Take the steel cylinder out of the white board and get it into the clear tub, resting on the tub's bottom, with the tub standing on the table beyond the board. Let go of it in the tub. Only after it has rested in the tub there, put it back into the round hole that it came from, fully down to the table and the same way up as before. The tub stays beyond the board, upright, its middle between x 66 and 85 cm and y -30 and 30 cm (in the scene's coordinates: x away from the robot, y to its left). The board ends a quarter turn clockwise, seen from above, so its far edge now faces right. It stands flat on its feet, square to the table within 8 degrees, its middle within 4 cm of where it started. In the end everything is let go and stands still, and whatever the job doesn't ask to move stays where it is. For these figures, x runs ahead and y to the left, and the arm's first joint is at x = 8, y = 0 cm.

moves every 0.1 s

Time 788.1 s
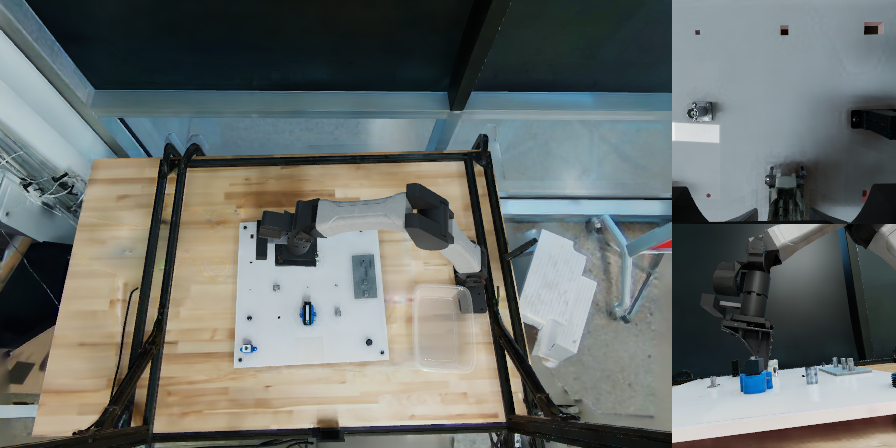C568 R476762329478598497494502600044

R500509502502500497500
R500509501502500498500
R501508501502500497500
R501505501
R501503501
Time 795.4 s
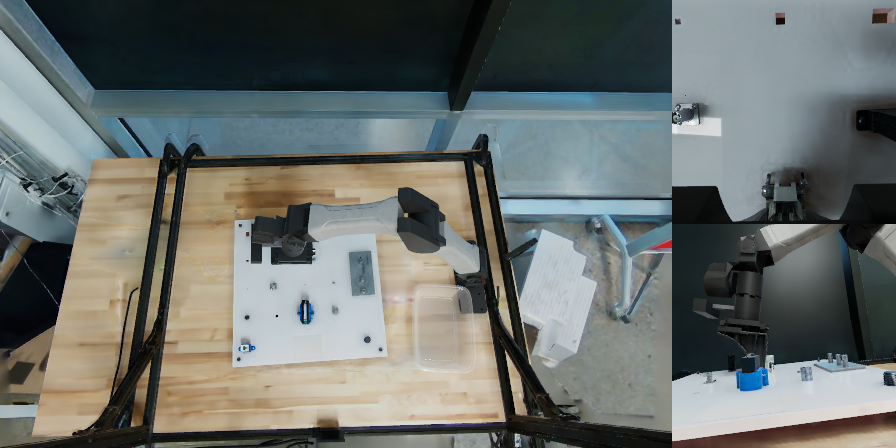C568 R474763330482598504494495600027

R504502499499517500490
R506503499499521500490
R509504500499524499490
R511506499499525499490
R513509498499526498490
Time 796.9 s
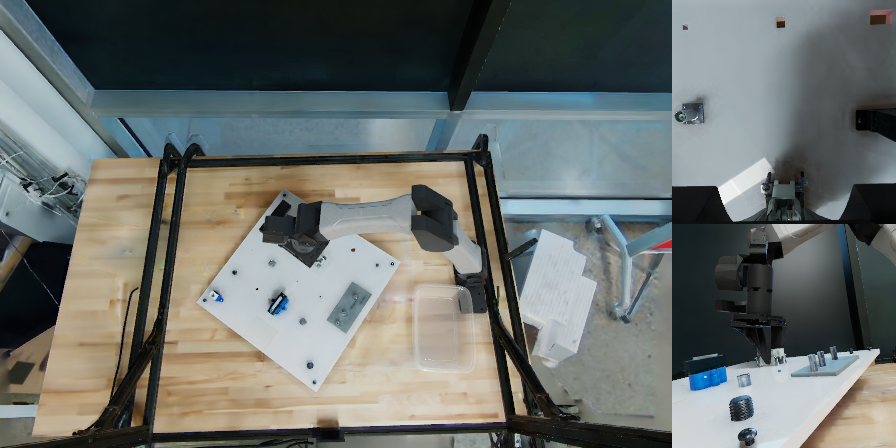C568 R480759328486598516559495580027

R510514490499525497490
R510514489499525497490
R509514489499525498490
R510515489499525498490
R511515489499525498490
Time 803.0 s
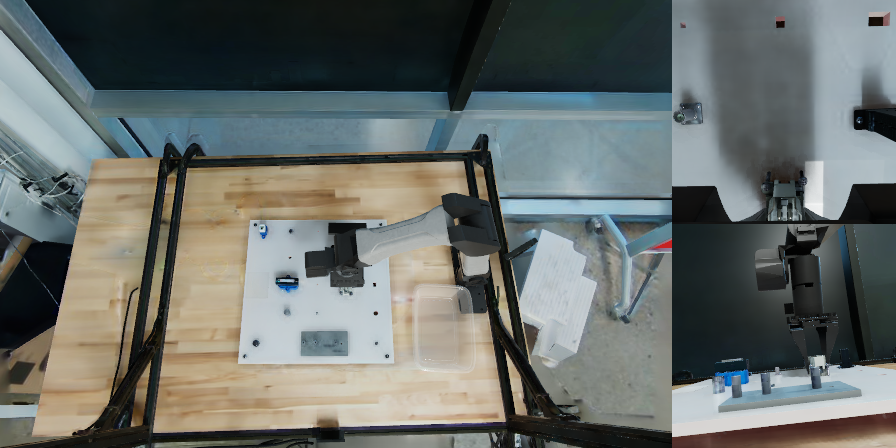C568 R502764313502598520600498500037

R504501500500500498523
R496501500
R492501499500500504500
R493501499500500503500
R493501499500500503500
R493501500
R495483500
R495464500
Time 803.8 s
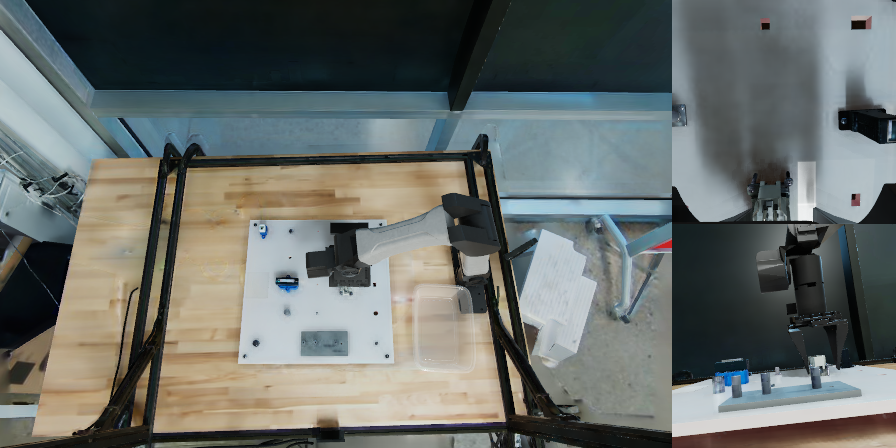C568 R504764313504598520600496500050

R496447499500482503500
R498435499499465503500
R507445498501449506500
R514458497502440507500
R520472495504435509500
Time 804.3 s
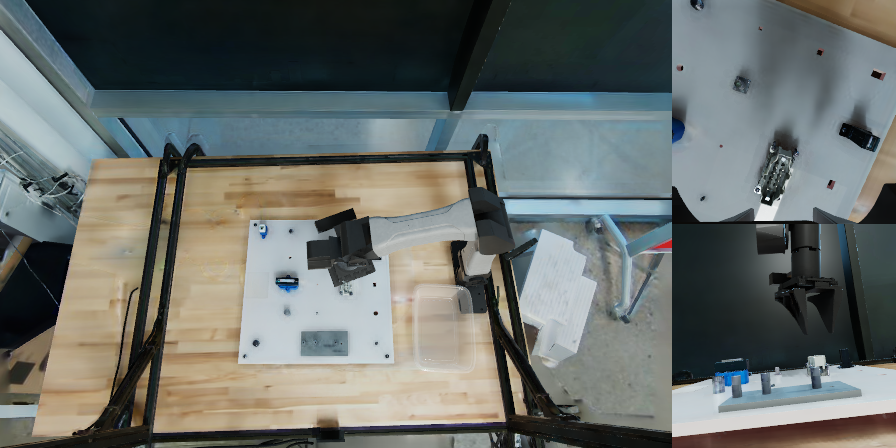C568 R505747312492598519590499544050

R520484493505432510500
R517490492504431511500
R512490490502431513500
R510490488501431515500
R510490486500430516500
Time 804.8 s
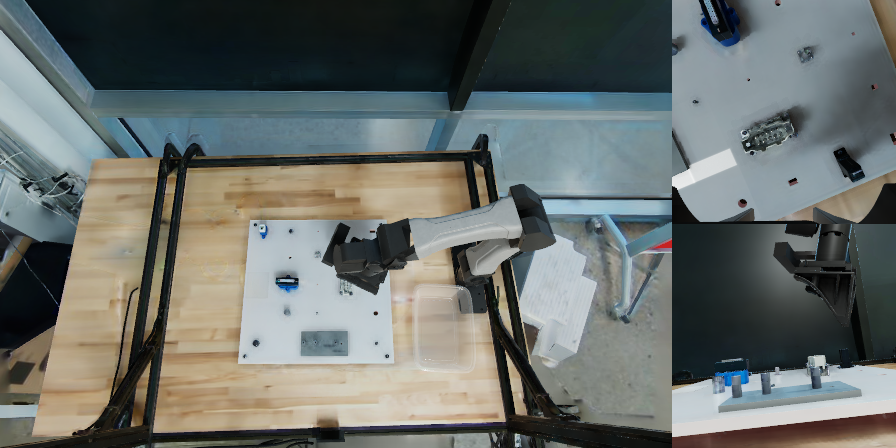C568 R516745311473596509530500595050

R511492484499430516500
R511493483498430516500
R517497481485433512495
R523500479474436507495
R529505478465438502495
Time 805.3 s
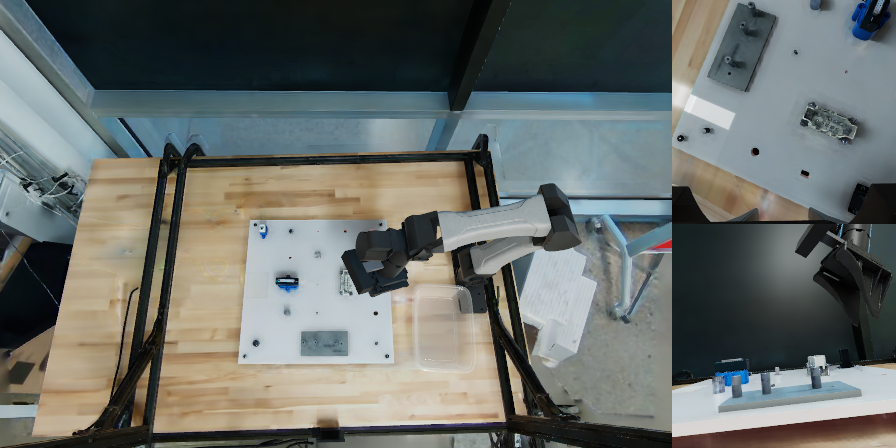C568 R524744308470591472454512588043

R539508475461438499500
R545511470459438496494
R548511469458440494500
R535504475468449497500
R519496482477459502500
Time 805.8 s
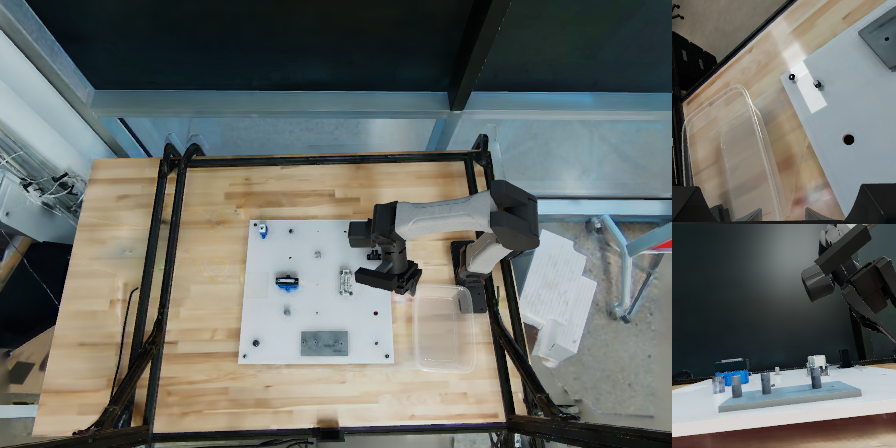C568 R539752303514572432419547534037

R504489488486474508500
R496488492491486509500
R496490493494494506500
R495492494496497504500
R494493495496499503500
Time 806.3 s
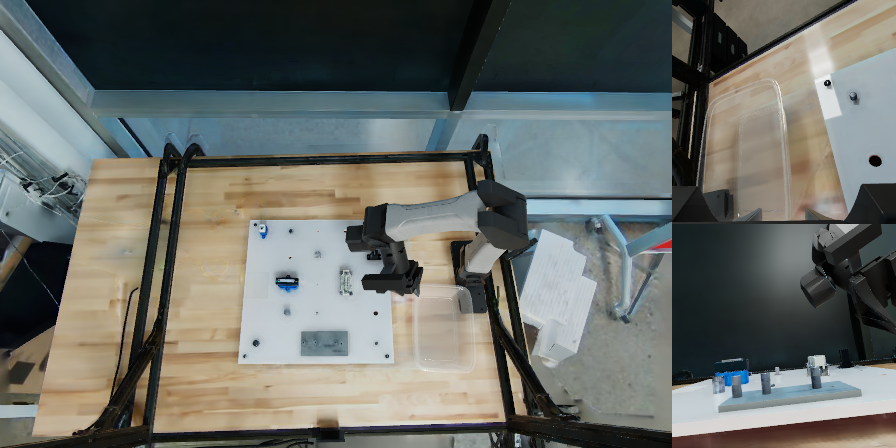C568 R541750302526566430412546511037

R493494495497500503500
R494495496497500502500
R497497497
R498499498
hold
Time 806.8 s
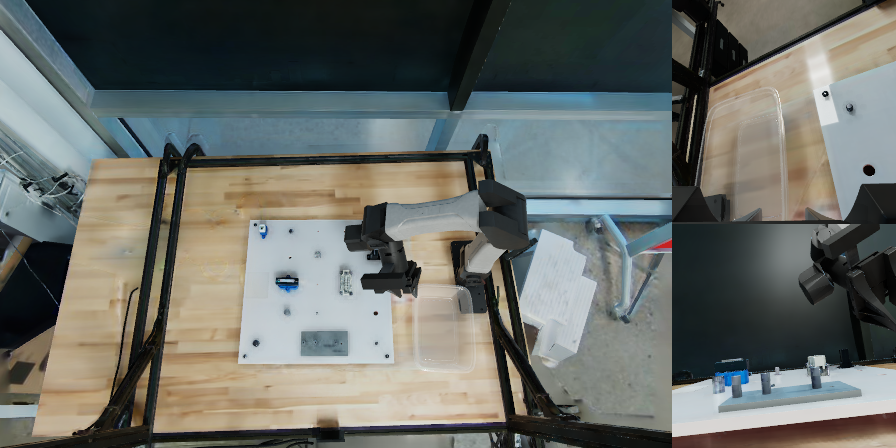C568 R540749300524565428411544509037

hold
hold
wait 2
R504510498
R508519495
R508519495
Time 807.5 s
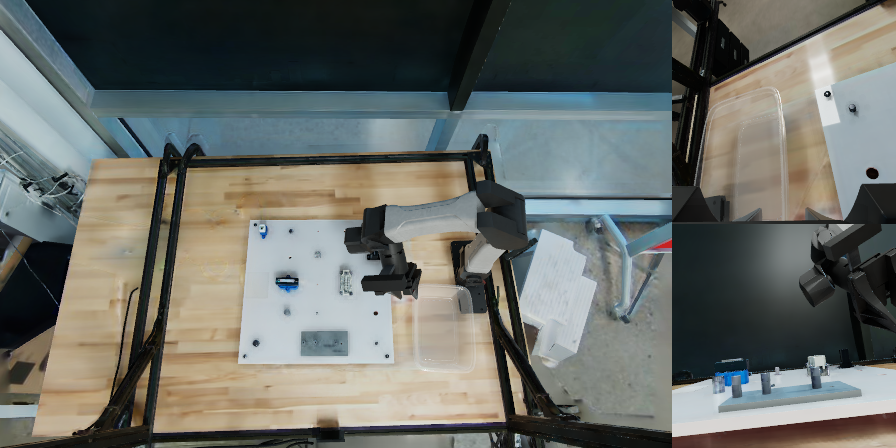C568 R541751299526564428411545508037

R509523495501500500496
R506522495
R507524495
R505518496
R503516497
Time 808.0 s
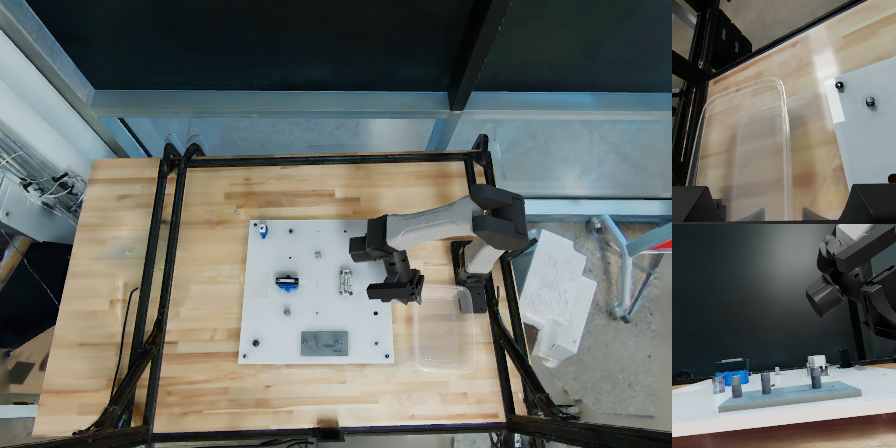C568 R544757298528564428411545506032

R502514497
R504515497
R505514497
R505514497501501501500
R505514497
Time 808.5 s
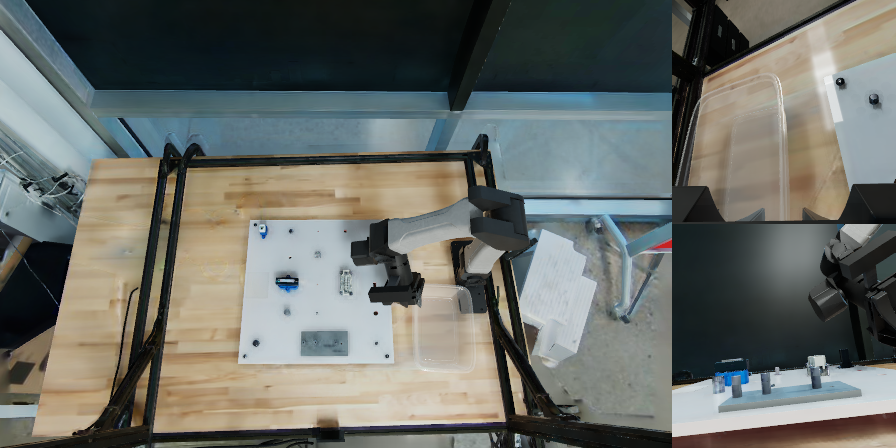C568 R545760296527564429410544506032

R504513498
R504510499
R503508499
R503507499
R504506500
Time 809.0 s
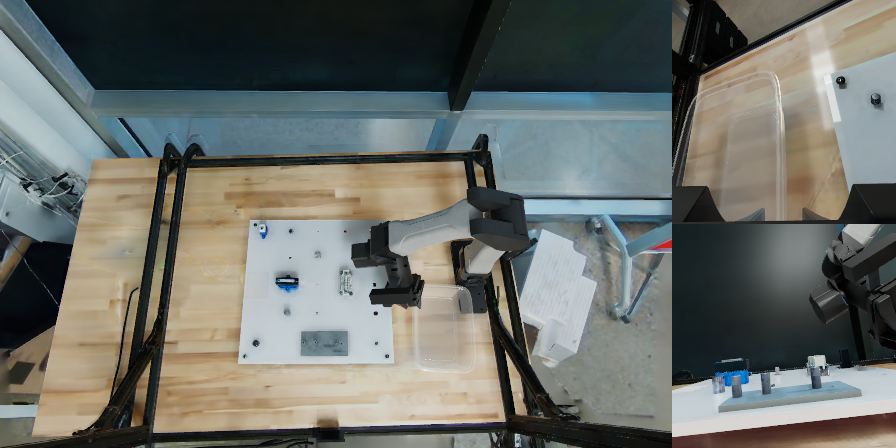C568 R545761296527565429410543506032

R504506500
R505506500
R503504500
R501502500
hold
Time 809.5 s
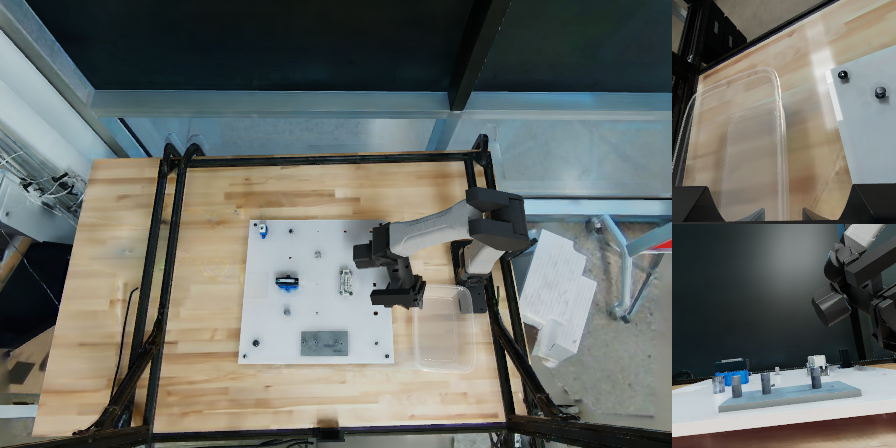C568 R546763296527565429411544507032

hold
hold
hold
hold
R500498500500500501468
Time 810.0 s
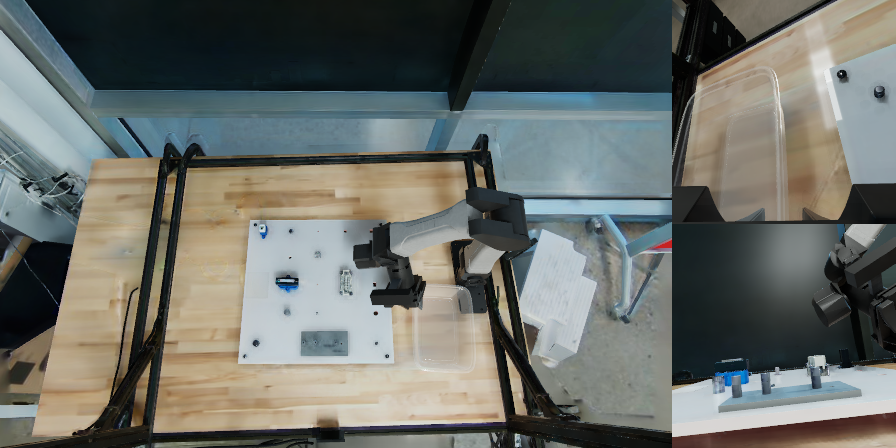C568 R546763296526565429411544508025

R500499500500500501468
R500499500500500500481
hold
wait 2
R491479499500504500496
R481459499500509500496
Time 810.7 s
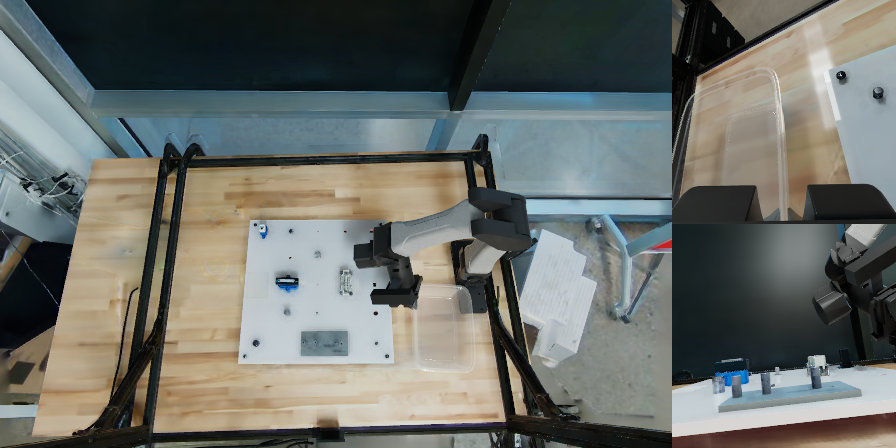C568 R545761296525566429410544509004

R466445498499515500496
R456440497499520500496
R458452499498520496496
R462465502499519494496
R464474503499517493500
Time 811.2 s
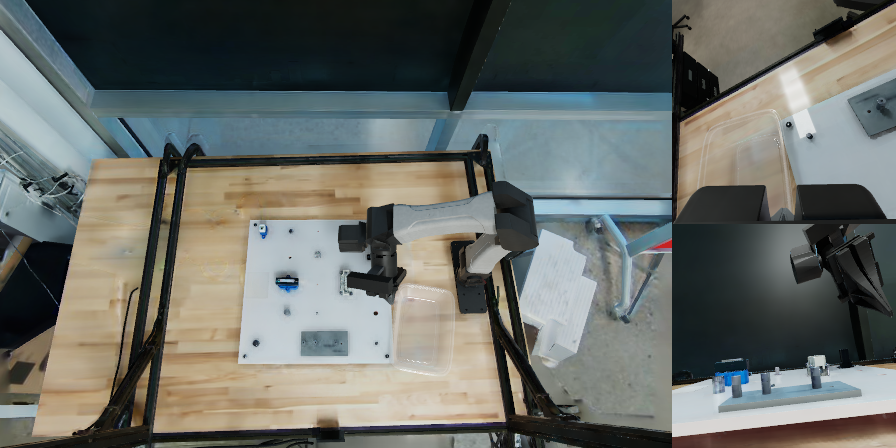C568 R529744295507566425410537524000

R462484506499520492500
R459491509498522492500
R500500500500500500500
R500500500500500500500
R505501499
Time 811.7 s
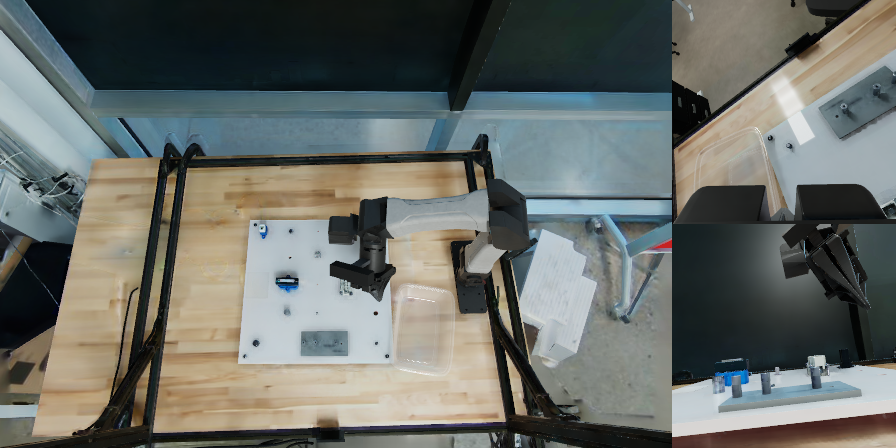C568 R521740296499565424417542537000

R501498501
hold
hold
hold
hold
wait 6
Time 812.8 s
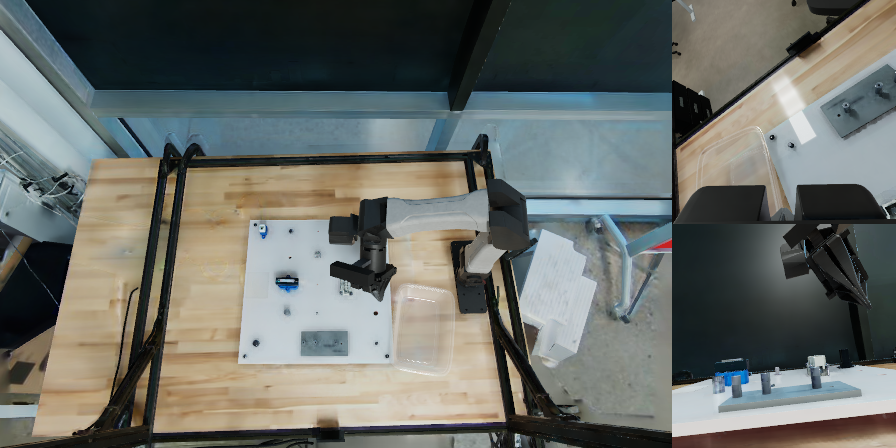C568 R521740296500565424417543537000

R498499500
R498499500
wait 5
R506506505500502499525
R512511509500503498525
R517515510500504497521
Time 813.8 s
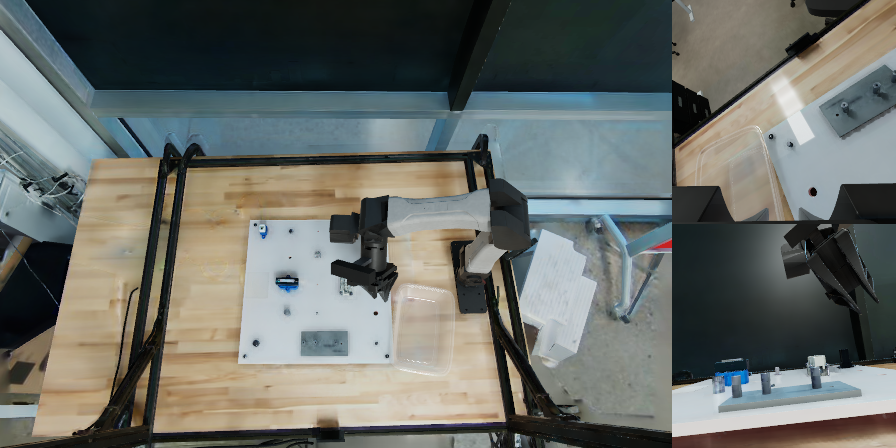C568 R521740297499565424417542537025

R516515509500503497500
R513516507500495498504
R510515506500489499505
R512517506500487498500
R512518506501487496500
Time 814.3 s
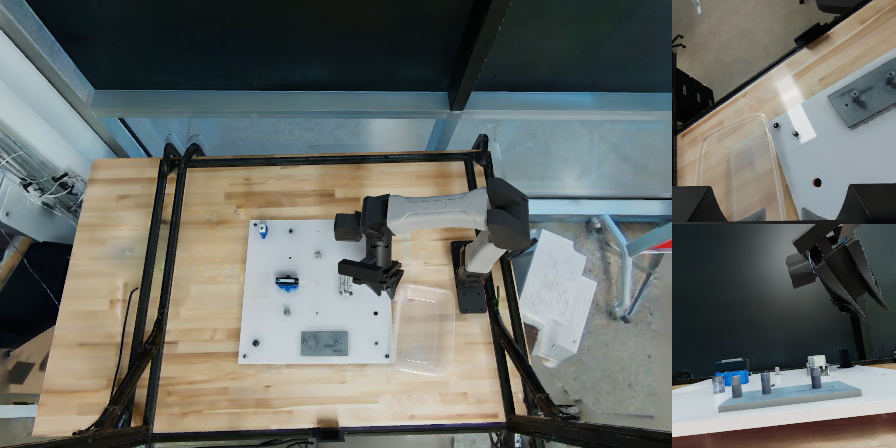C568 R525743299503564423414541531030

R511517507501487496500
R510515508502487497500
R510515508502487497500
R509514507502489496500
R508512506502493496500
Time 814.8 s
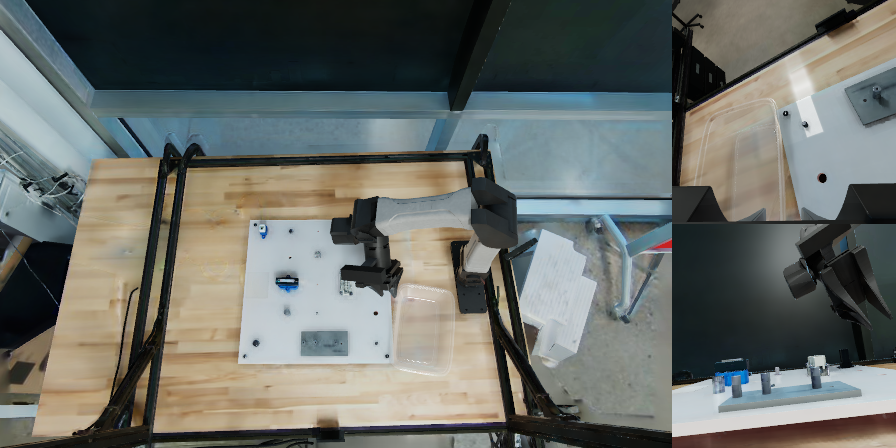C568 R527746300513564424411540519030

R506510505502496496500
R506508504502497496500
R506508504502498495500
R505508504503498495500
R504507503502499496500
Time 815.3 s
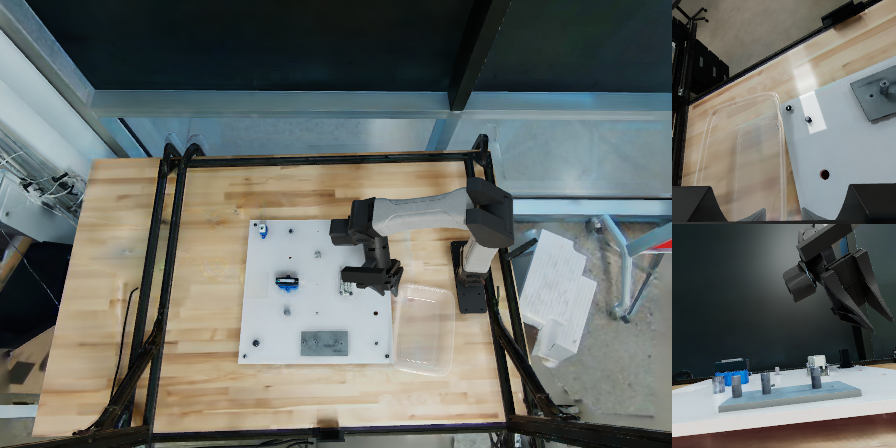C568 R528748301516565425411542517030

R503505502502499497500
R502502501
hold
hold
hold
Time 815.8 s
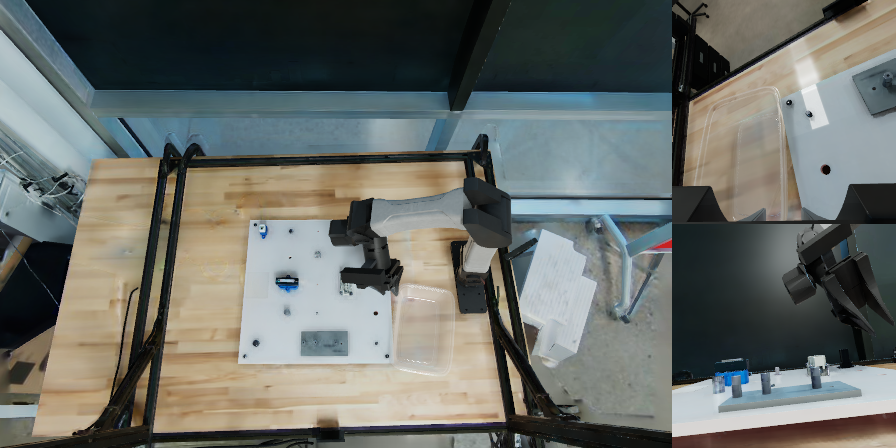C568 R529749302518565427411543517030

hold
R503509497
R507519493
R510526491
R510528490
R504524491
R499516494499502504500
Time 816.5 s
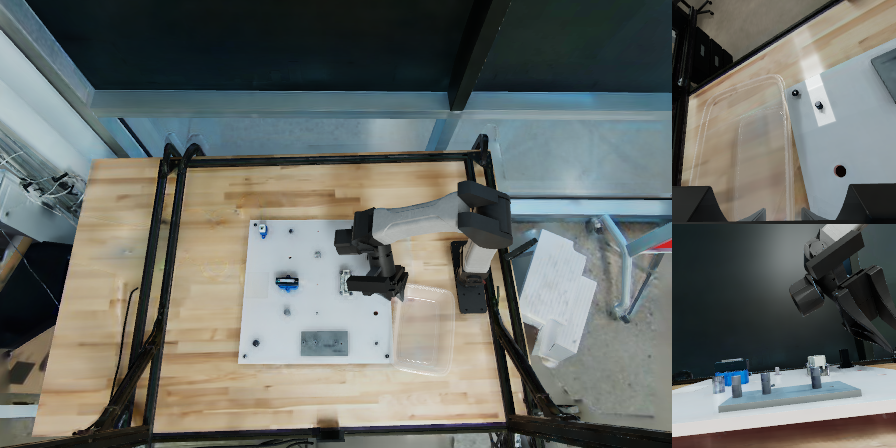C568 R533756300521565427413546516030

R498514494499502504494
R499512494499502503494
R501512493499502503500
R502512493499502502500
R502511492498502502500
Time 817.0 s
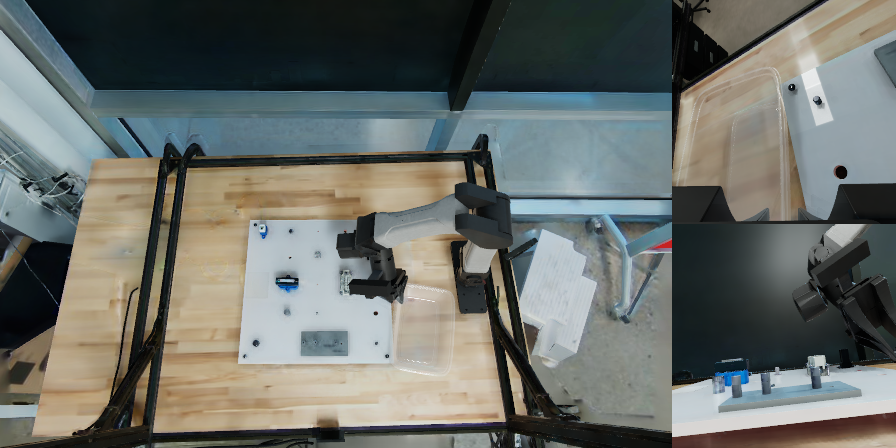C568 R534760299520566427412545516024

R501510493498502502500
R500509493498502502500
R500506493498502502500
R500504493498502502500
R500503494498502502500
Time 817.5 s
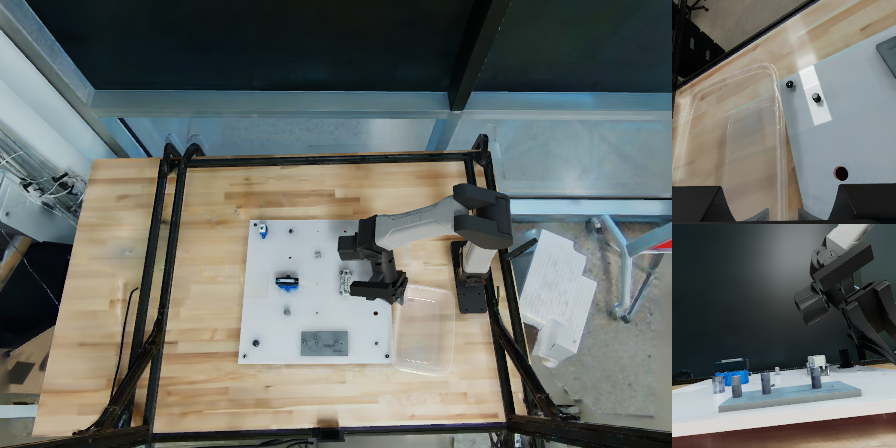C568 R534762299519566428412544517024

R500502494498502501500
R500502494498502501500
R500501494498501501500
R500500495498501501500
R499499496498501502500
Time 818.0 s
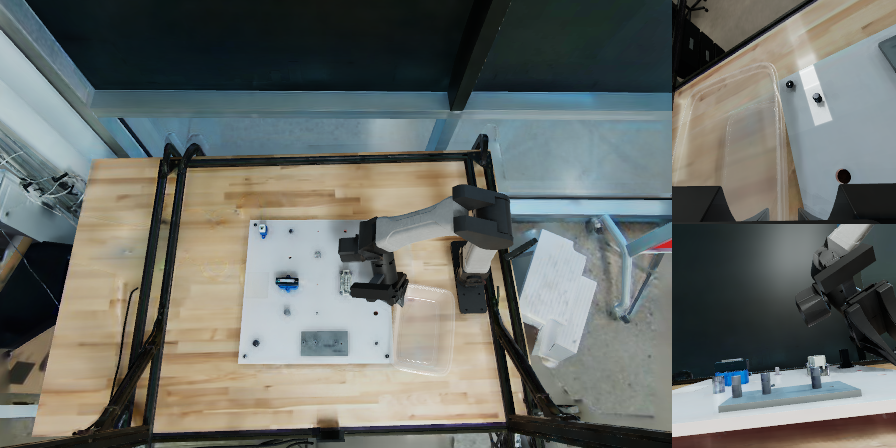C568 R535763298519566427412544517024

R498499497
R499498498
R498497499
R499497500
hold
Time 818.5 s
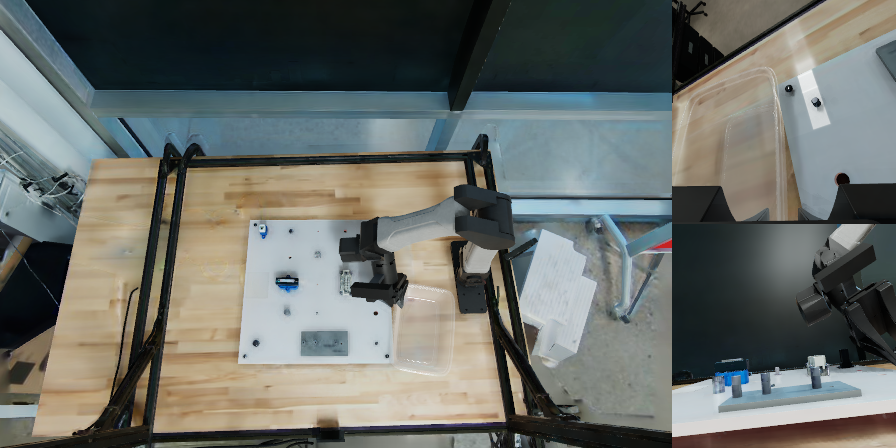C568 R534763297517565426411543517024

hold
hold
hold
R500500500500500500476
R500500500500500500476
